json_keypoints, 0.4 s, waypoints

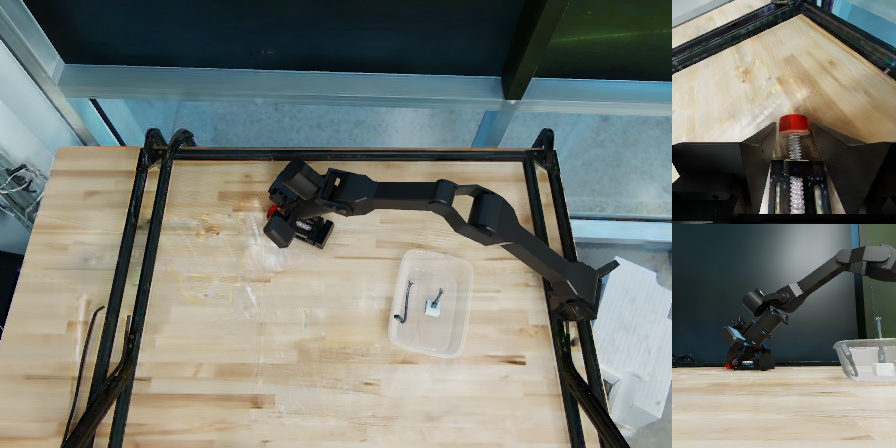R 616 -206 25, 68 -18 -71, -41 -90 -16, 41. Camera 474 304 1036, 1 -43 -90, -100 -1 0
{"arm": {"points": [534.4, -183.6, 110.1, 628.4, -178.3, 29.7, 603.3, -232.7, 19.8]}}

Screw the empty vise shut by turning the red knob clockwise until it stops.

{"arm": {"points": [525.8, -202.9, 105.5, 624.7, -186.4, 35.4, 606.3, -226.4, 16.4]}}
